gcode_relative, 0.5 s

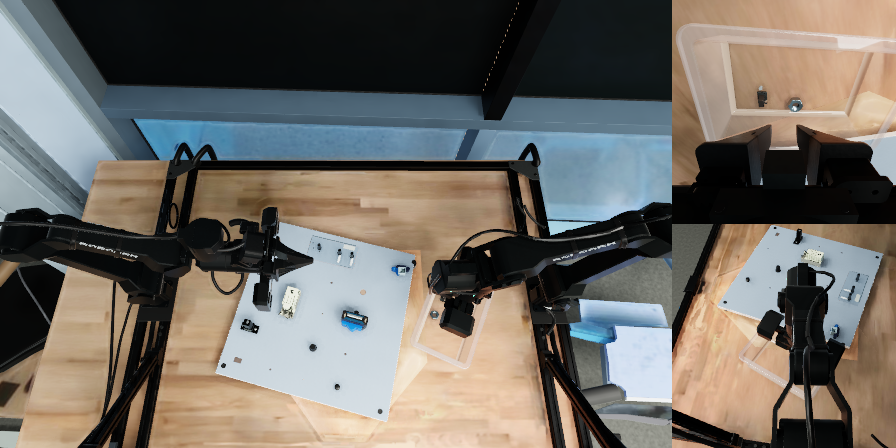R 233 26 83, 21 0 -98, 33 94 7, 24. Camera 470 309 1046, 2 -43 -90, -100 -2 -1

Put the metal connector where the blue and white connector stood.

G91 G1 X-19.4 Y-7.5 Z-15.0 A0.6 B0.2 C-1.3 S24.1
